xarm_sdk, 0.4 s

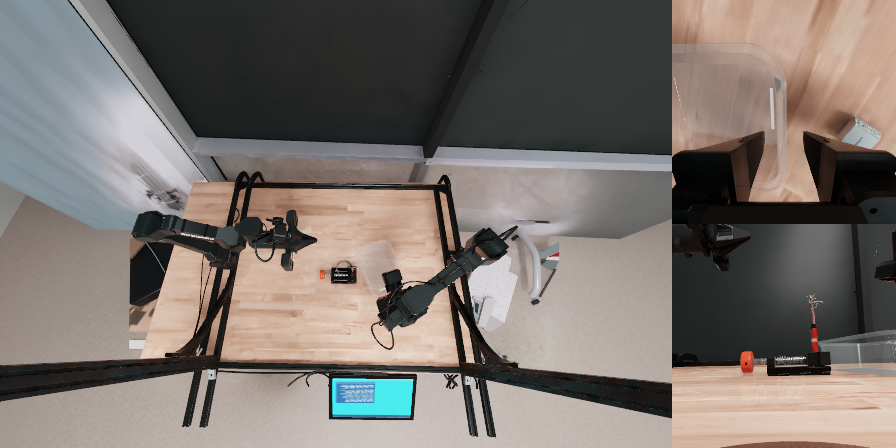R 265 129 66, 12 -31 -95, -33 89 -33, 34. Camera 460 315 1058, 2 -42 -91, -100 -3 -1
arm.set_servo_cartesian([264.9, 128.7, 65.7, -160.9, 0.1, -159.5])
arm.set_gripper_position(360)

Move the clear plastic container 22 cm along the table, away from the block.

arm.set_servo_cartesian([267.2, 122.8, 48.1, -160.9, 0.1, -159.8])
arm.set_gripper_position(236)
